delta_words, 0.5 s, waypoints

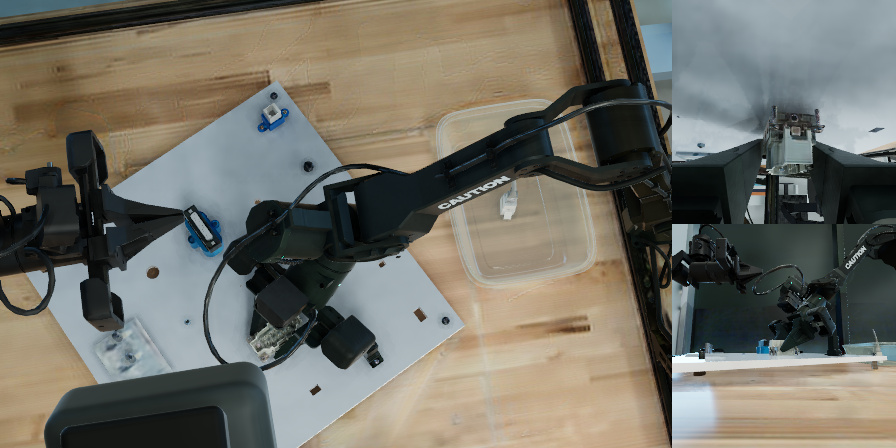R -75 1224 233, -49 70 -52, 73 0 -69, 34. Camera 1271, 0 96 29, 100 0 0

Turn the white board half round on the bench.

R right 14 up 7 away 7 tipnear 1 ccw 22 close 34
